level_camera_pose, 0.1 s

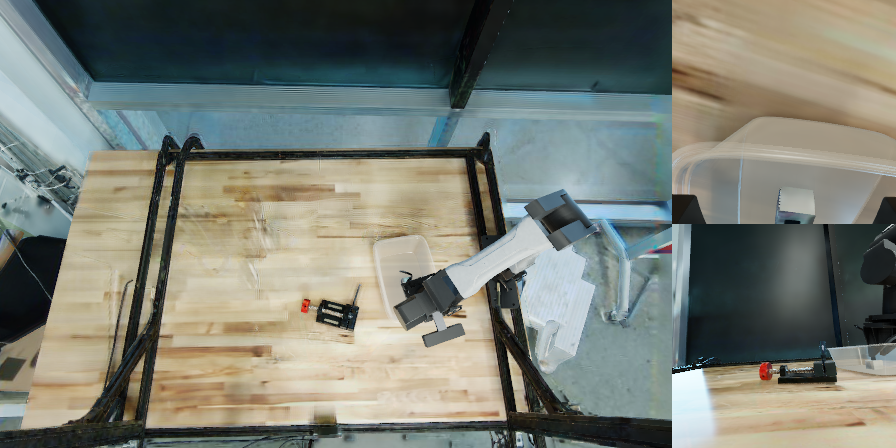R 208 1021 276, -2 98 21, -95 4 -31, 36. Camera 1067, 1 92 39, 100 -1 0
R552755319498598521405504469036

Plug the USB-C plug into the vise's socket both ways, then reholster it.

R552746313495598520404501471036
